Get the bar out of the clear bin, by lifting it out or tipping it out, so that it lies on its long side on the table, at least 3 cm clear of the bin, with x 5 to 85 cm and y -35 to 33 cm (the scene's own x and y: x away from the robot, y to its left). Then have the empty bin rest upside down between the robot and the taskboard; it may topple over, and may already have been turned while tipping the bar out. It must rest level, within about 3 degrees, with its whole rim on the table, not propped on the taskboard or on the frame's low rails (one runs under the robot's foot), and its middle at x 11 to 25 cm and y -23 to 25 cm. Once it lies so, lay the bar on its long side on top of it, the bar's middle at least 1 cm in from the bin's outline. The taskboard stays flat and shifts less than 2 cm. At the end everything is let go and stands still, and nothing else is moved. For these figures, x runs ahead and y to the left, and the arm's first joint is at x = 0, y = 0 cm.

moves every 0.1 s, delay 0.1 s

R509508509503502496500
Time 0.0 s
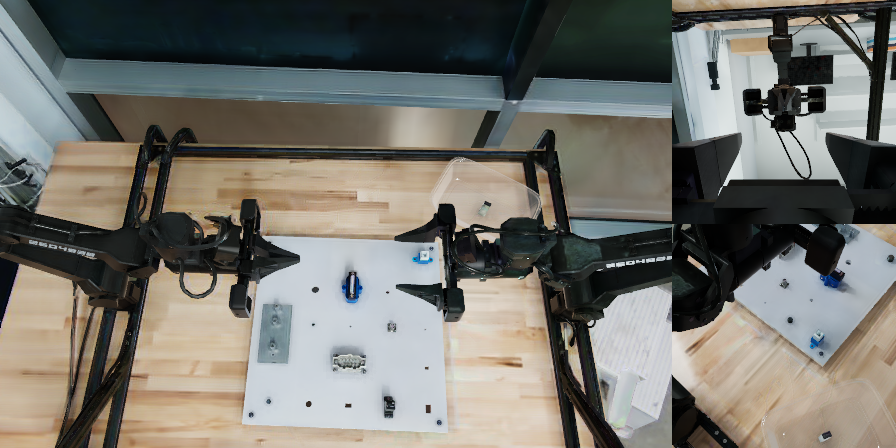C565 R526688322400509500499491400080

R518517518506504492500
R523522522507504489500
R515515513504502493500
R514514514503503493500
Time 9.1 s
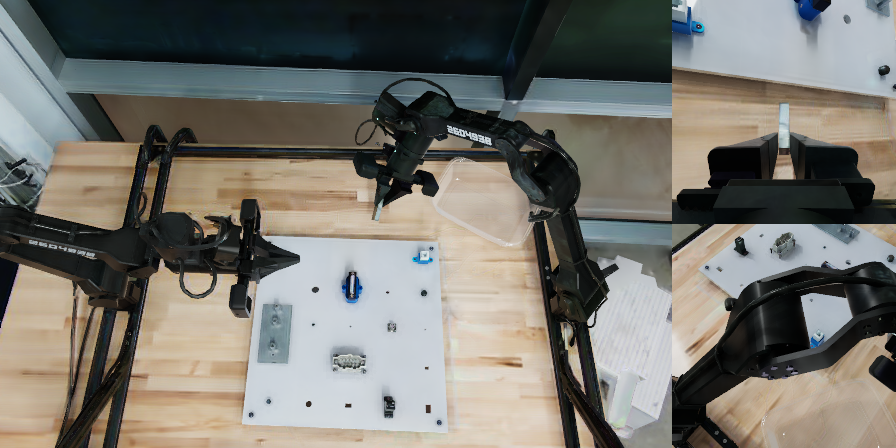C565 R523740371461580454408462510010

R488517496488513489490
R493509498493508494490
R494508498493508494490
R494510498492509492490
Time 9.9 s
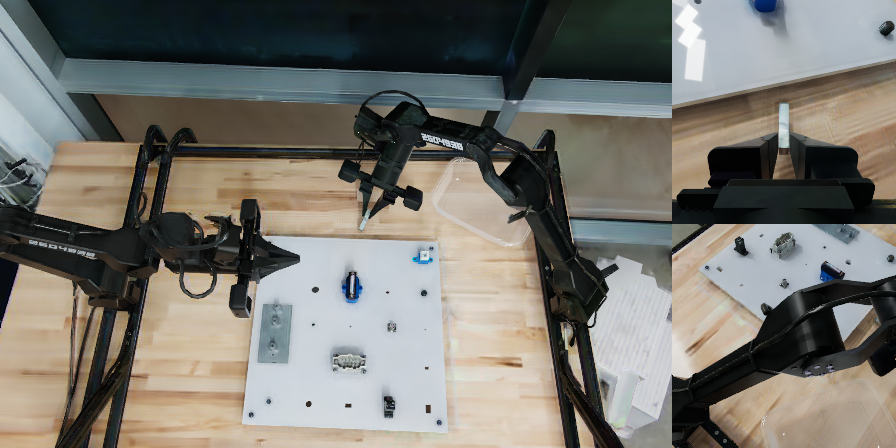C565 R518749368466577446410488541010

R499505500495506496490
R498504500496505496490
R499505500495507494490
R499505499494508493490
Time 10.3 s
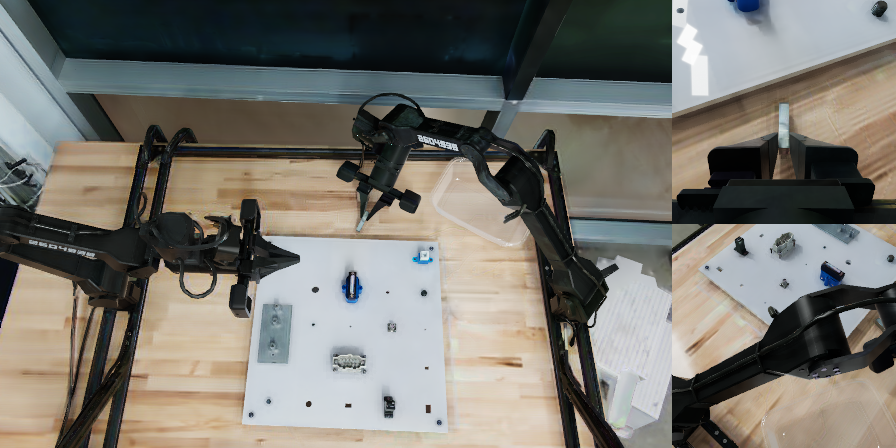C565 R518750368466576445412496548010

R500505500495506495490
R500503500497503497490
R500502500
hold
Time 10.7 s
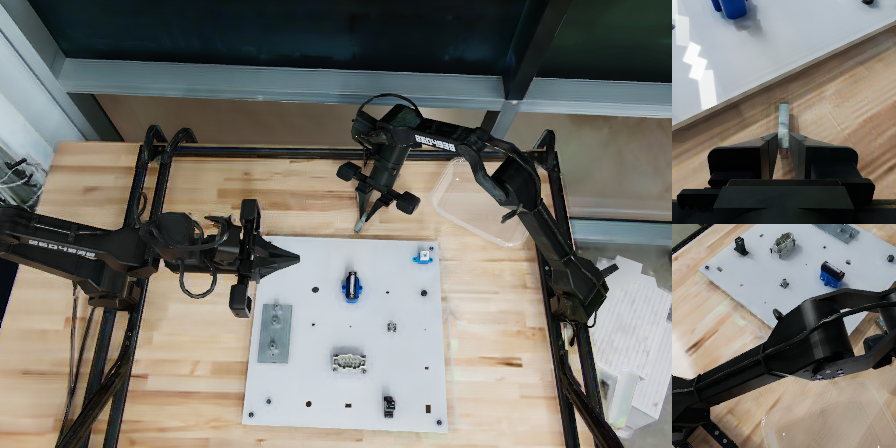C565 R518750368466575443415502553010

R501502500
R501502500
R501502500
hold
R500501500500500500524
R500501500500500500524
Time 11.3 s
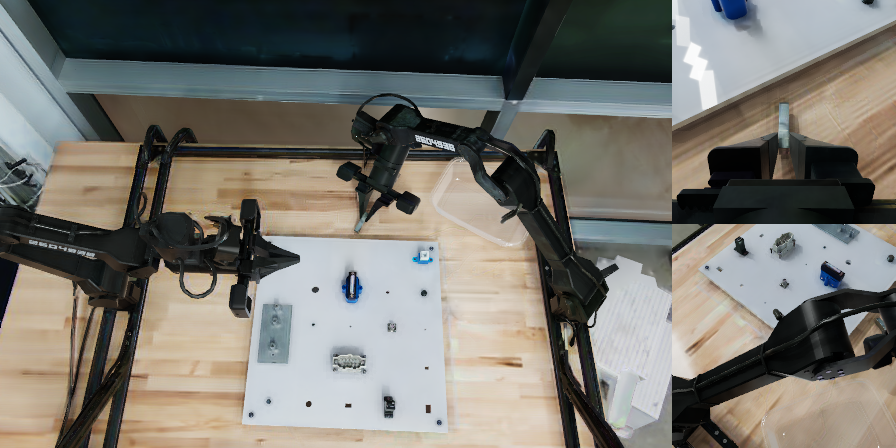C565 R518751368467575443415503553021

R500500500500500500520
R499498500500500501505
hold
hold
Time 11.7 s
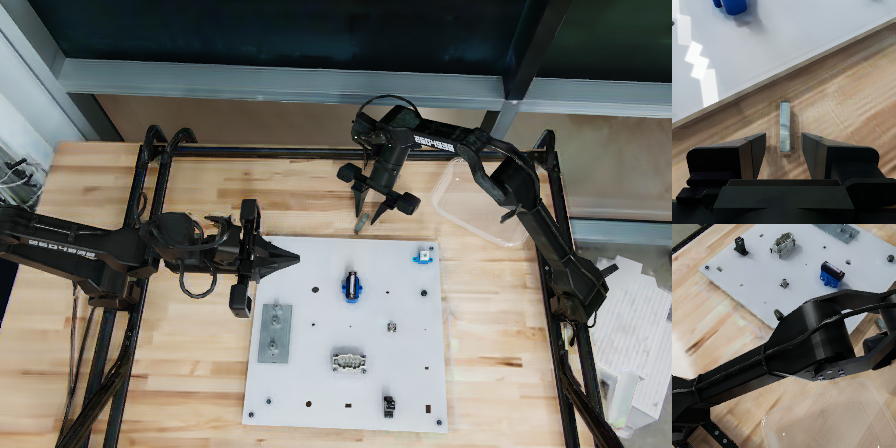C565 R518751368467575443415503553033

hold
R502490500506495504500
R504479499511490508500
R507475498513488509500
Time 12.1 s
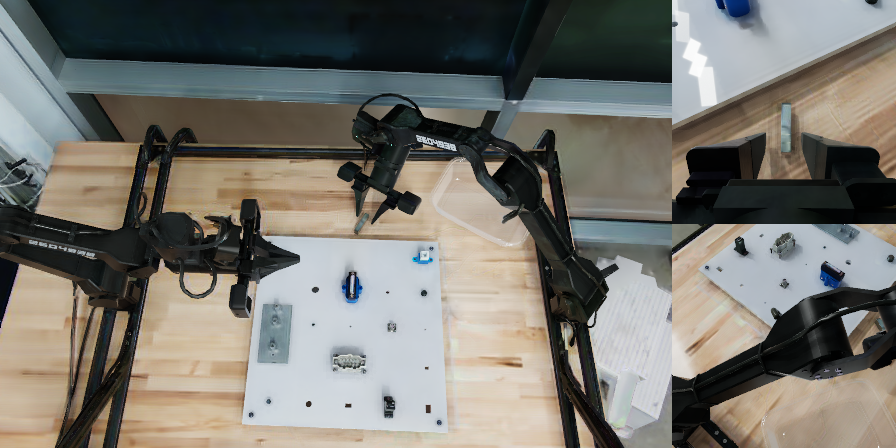C565 R519746368466578447411492545033

R510476497514488510500
R515480496514488509500
R518481496514488509500
R522484495514488508500
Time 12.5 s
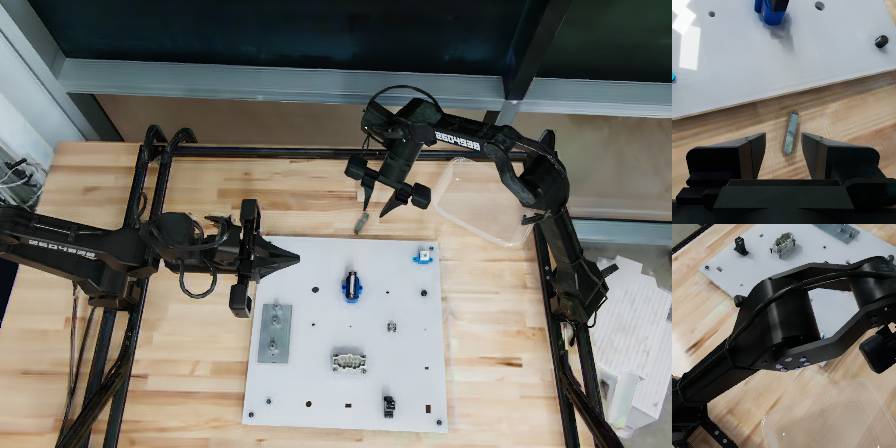C565 R524739367464582455408476529033

R525486494515488508500
R529489493516488508500
R532491493516489508500
R534494493516490507500
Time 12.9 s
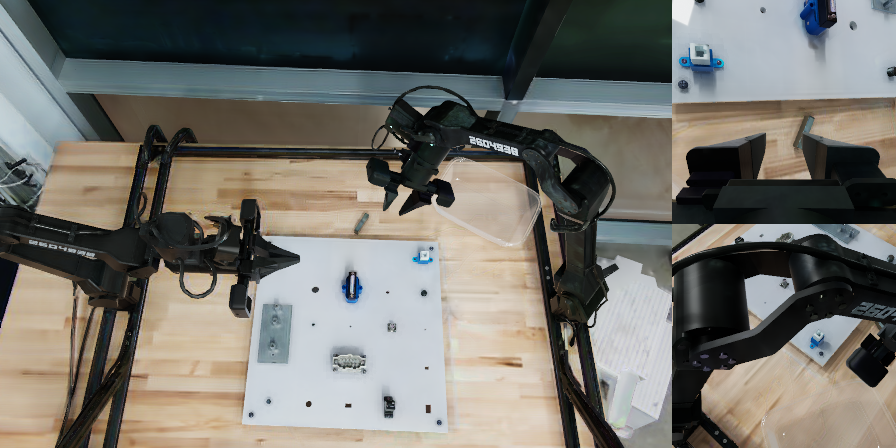C565 R537733364460586468409459504033

R535496493516491507500
R523498495510494504500
R523499494510494503500
R529499494513493504500
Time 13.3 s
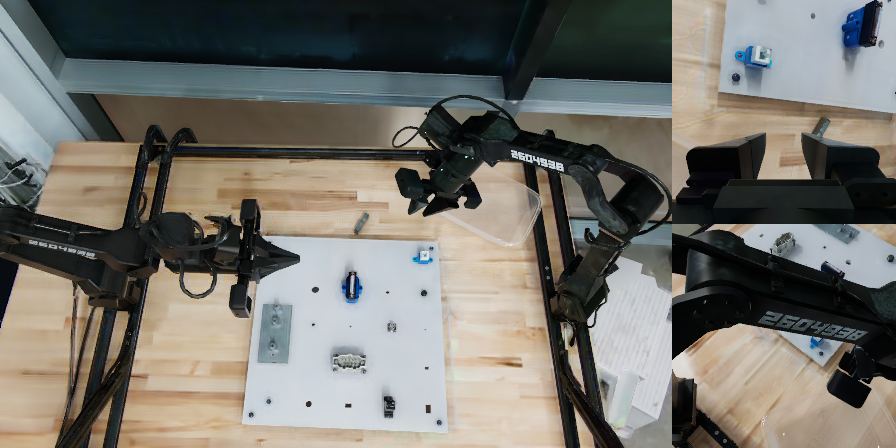C565 R546732362457587476412454491033

R524500495511494503500
R524501495512494503500
R530501493515494504500
R523502495511495502500
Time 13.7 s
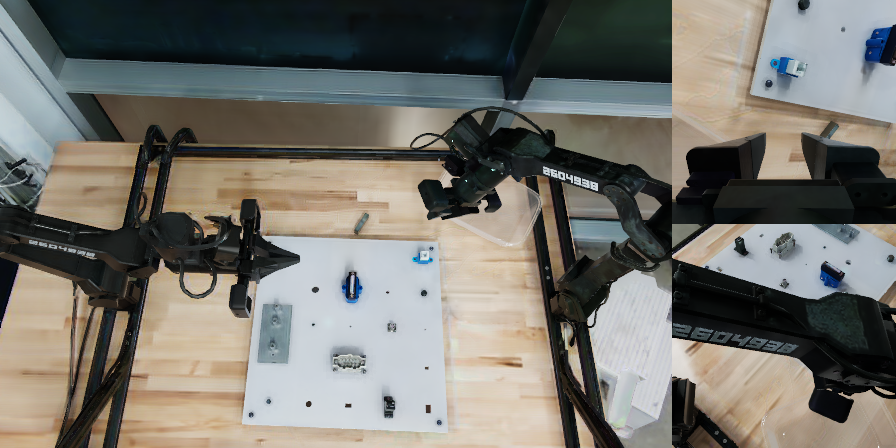C565 R558732360454588489416453474033

R522501496512495502500
R527502495516494502500
R532504494519493502500
R529503495519492501500
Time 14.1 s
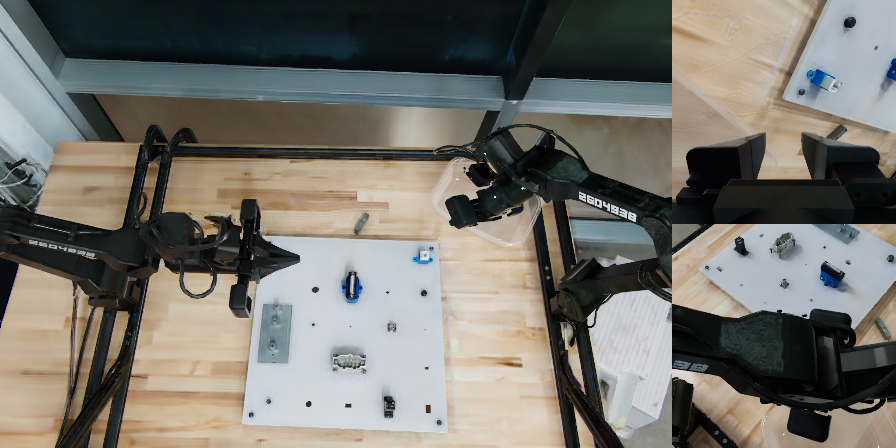C565 R568732359451587503420457457033

R516502497511495501500
R513502498511495500500
R515502497514494500500
R513502498512495500500
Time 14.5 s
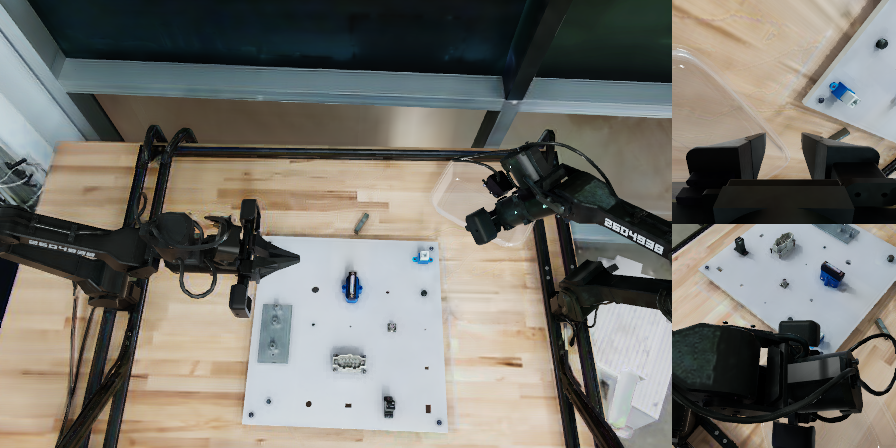C565 R575732358449585515425465444033

R511502498511495499500
R510501499512494499500
R509502499511495499500
R507502499511494499500
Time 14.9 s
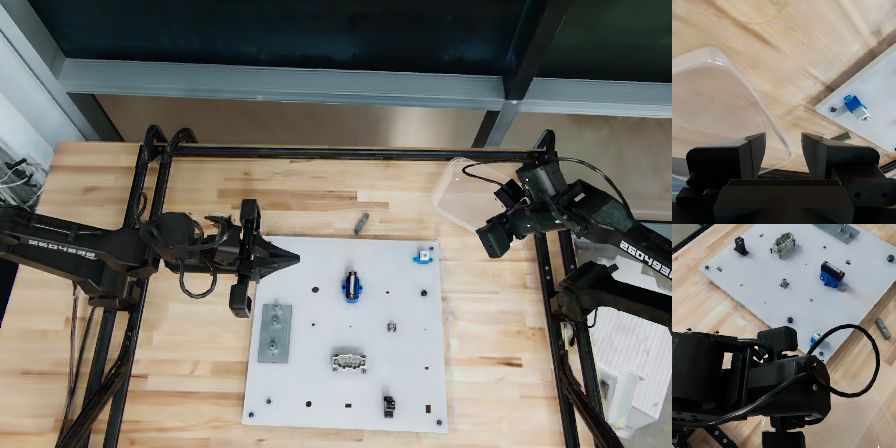C565 R579732357449582524430476433033

R506502499512494499500
R506502499512494498500
R504501500507496499500
R503501500509495498500
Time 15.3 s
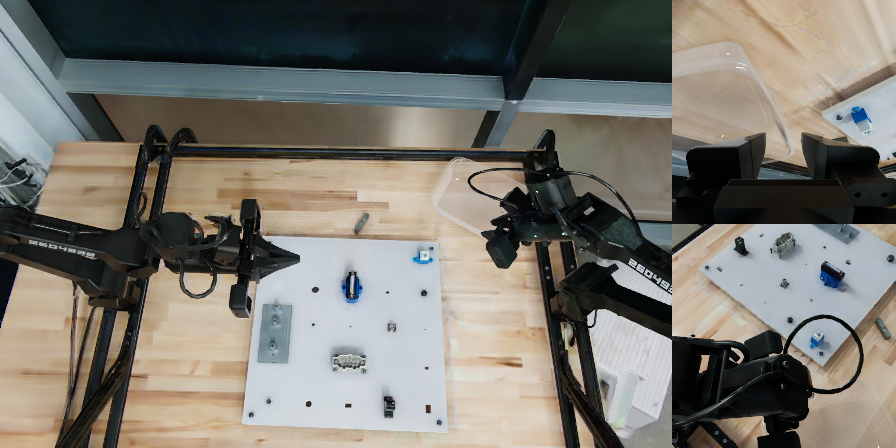C565 R581733357447579532435487425033

R504501500514491497500
R503502500517489496500
R503502501517489496500
R501502500510493498500
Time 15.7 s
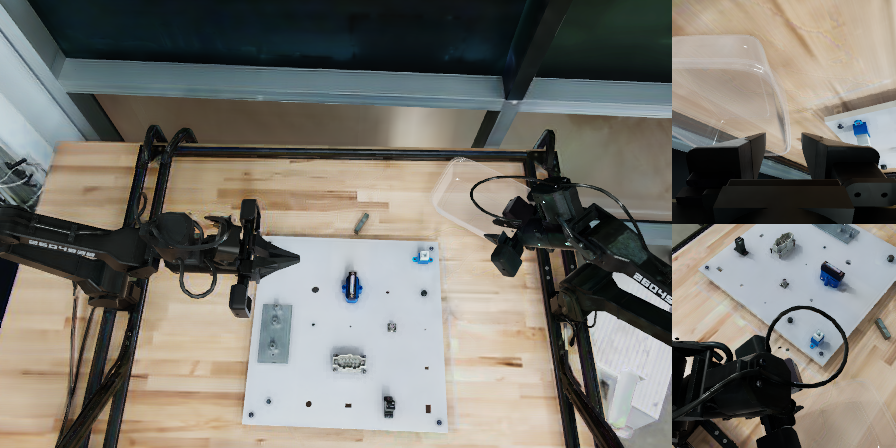C565 R582733357446574540447507416033

R500501500503498500500
R499500500
hold
hold
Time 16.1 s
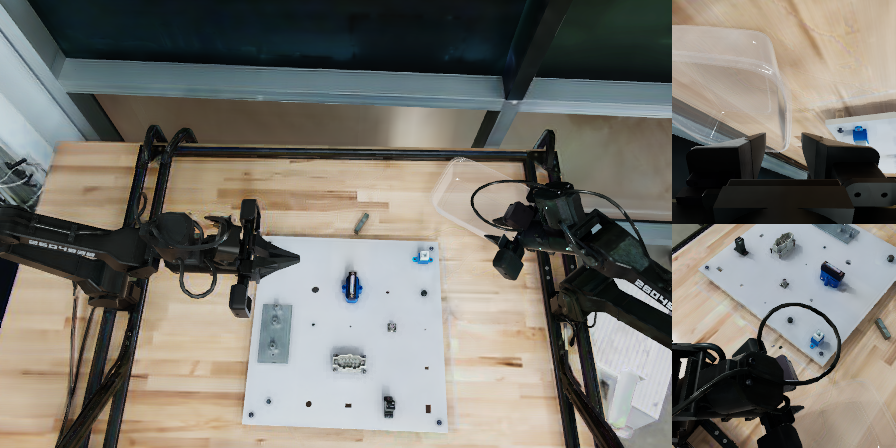C565 R582733357445573541447508415033

hold
R499509501
R498515502
R498516502
R498513502
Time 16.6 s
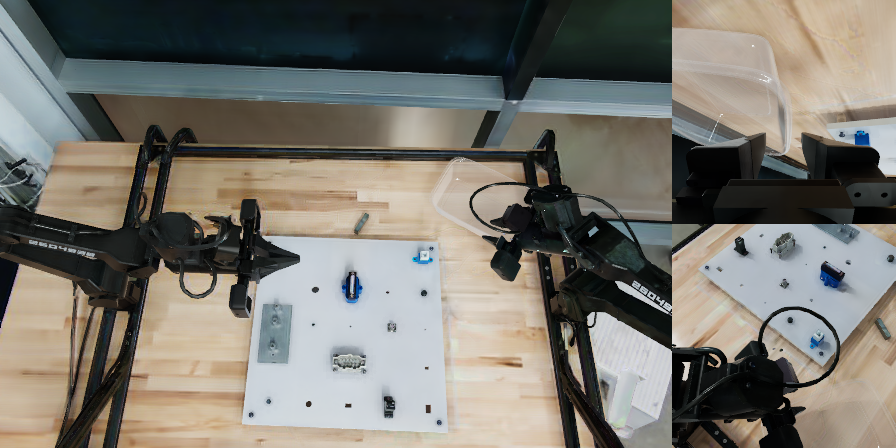C565 R581737358444571542448509415033

R499511502
R499508501
R500507500
R500506500
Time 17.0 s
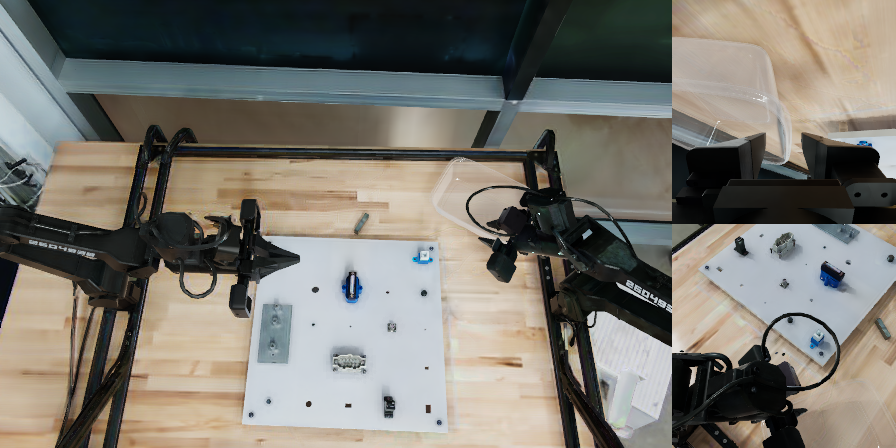C565 R580740359444571542447509415033

R500506501
R500506501
R500506500
R500503499
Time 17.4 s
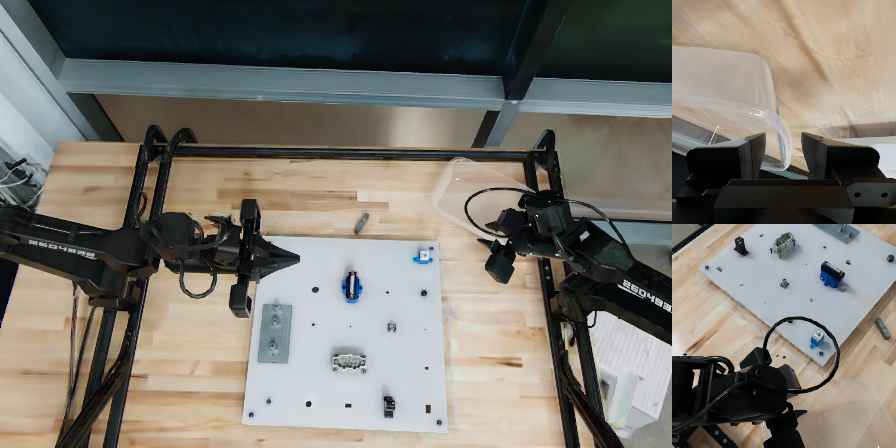C565 R580742359444571542447509415033

hold
hold
hold
hold
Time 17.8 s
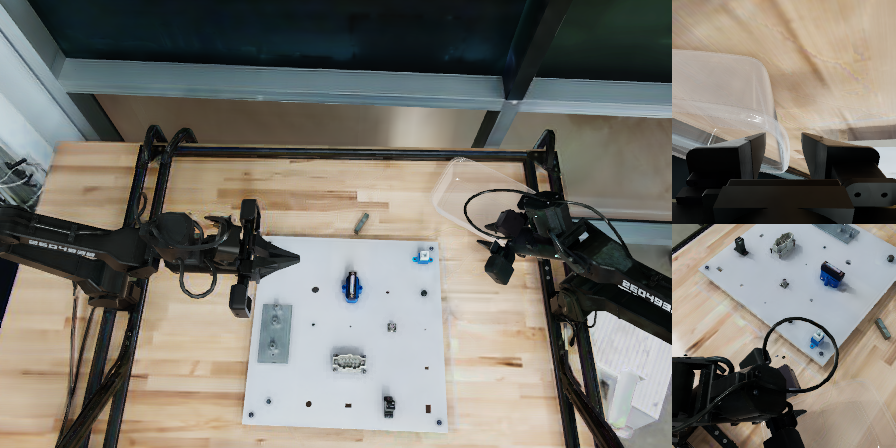C565 R580743358444572542447509415033

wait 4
R500500500500499500466
R500500501500500500466
R500500500500500500478
R500501500500500500490
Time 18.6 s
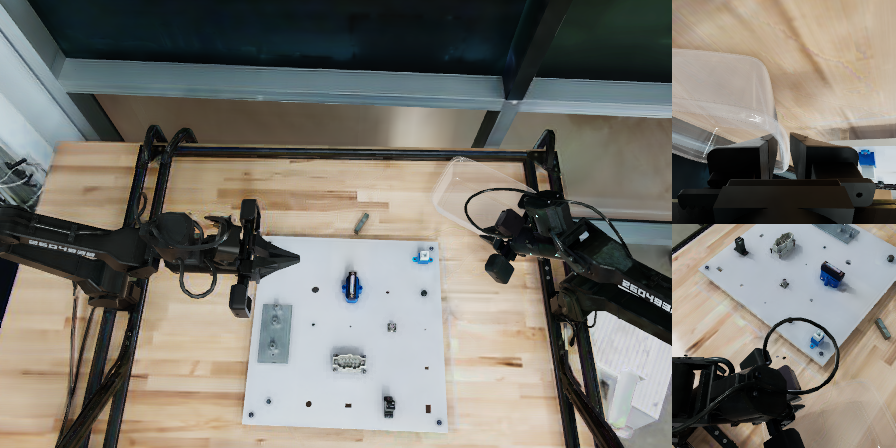C565 R580742359444571542447509415010

R500501500500500500490
R500502499500500500490
R502484497499500500490
R504466496
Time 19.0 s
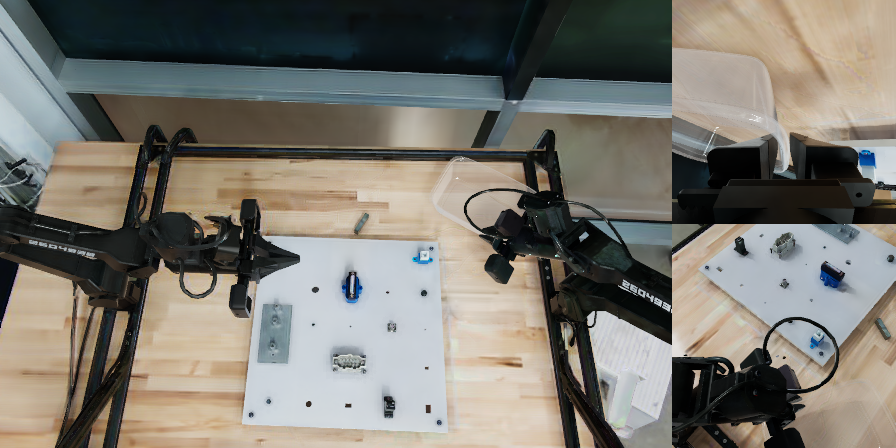C565 R581739358445573541447508415009

R503451489495500501490
R501447484492499502492
R497445476488496503493
R495448469485494503493
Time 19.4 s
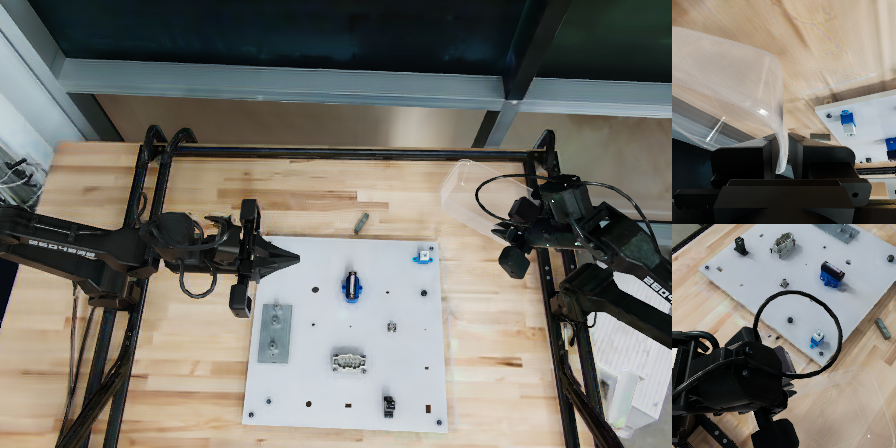C565 R581721352442575533449498414007

R492456466483493502493
R491464465482492501493
R491472466482491501493
R492476467481491500493
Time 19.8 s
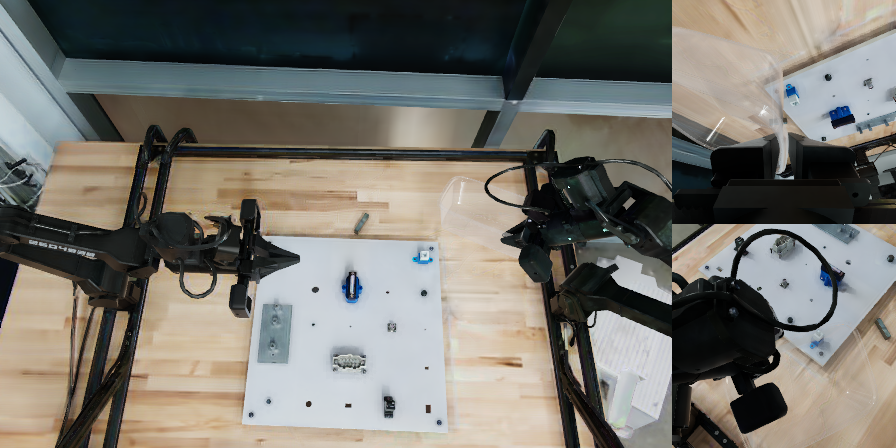C565 R578706337438579503460473412007

R492480468481491498493
R491483469482491498493
R492487469482491496493
R492488470482491496493
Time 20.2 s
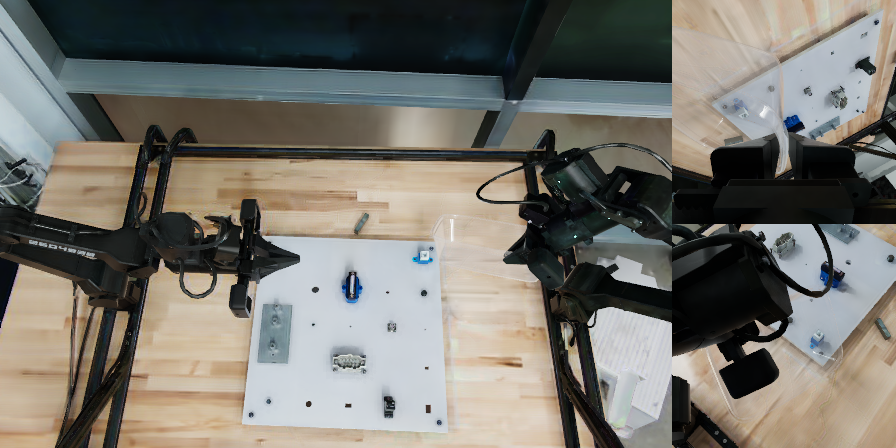C565 R575700326442579478468454417007

R493490471483491494493
R493492471483492493493
R493494471483492492493
R494494472484492492493
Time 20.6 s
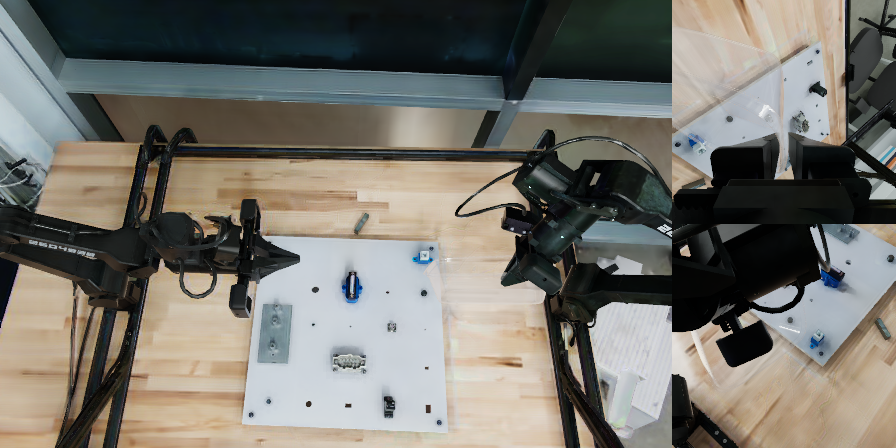C565 R572699314456576452471437428007

R494497473484491491493
R494498473484492490493
R495500474485493488493
R495500474486493487493
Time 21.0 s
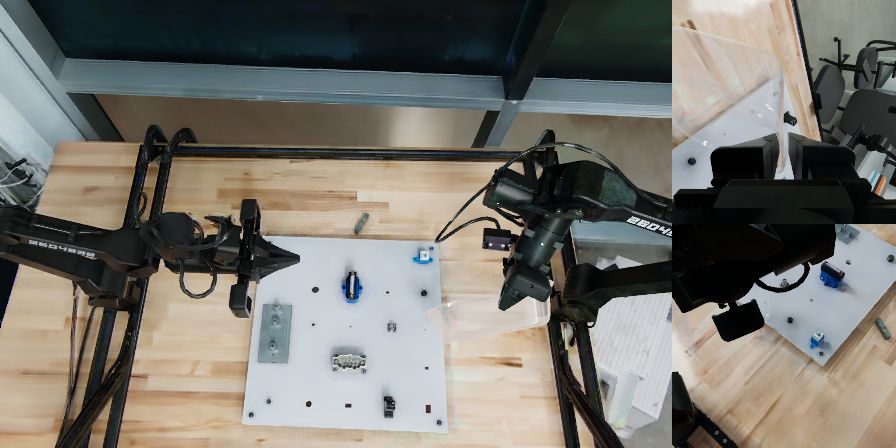C565 R569698304473568432468427439007

R495502474486493486493
R495503475486494486493
R496505476487495485493
R496507477488496485493
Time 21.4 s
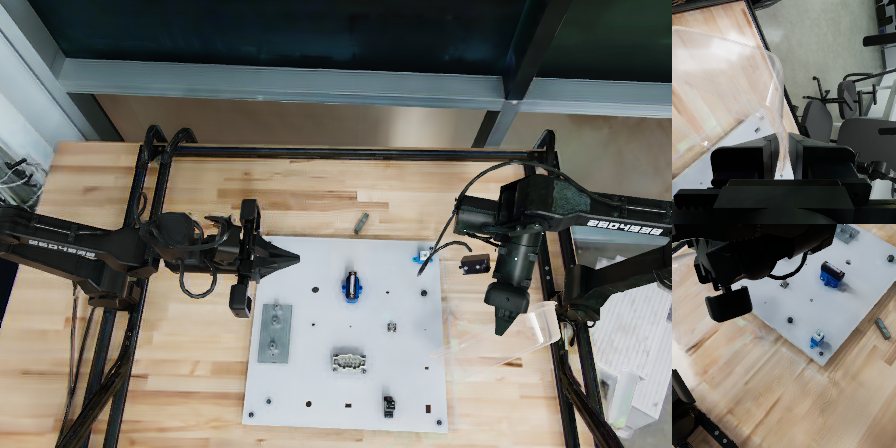C565 R567700293492558419457424451007

R497509478489496483493
R497510478490496483493
R497511479490498482493
R497512480491498482493
